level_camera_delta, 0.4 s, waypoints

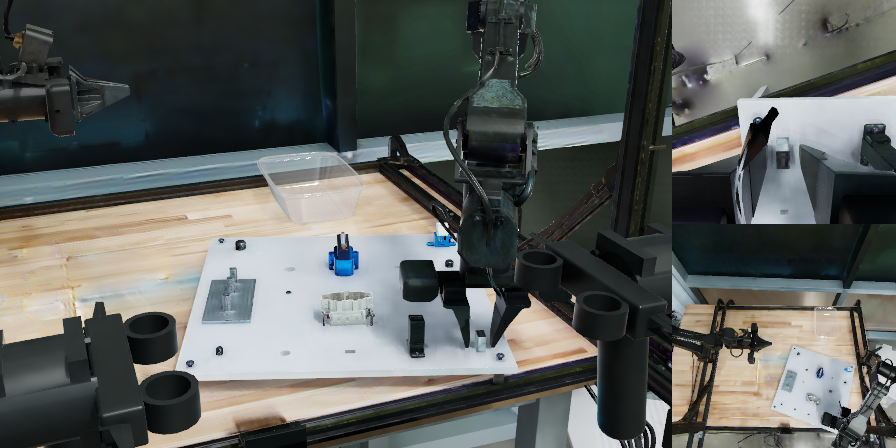R 162 488 831, 0 100 1, -100 0 -1, 25. Camera 532, 0 38 92, 100 1 0

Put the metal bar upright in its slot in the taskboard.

R500472499500500500501
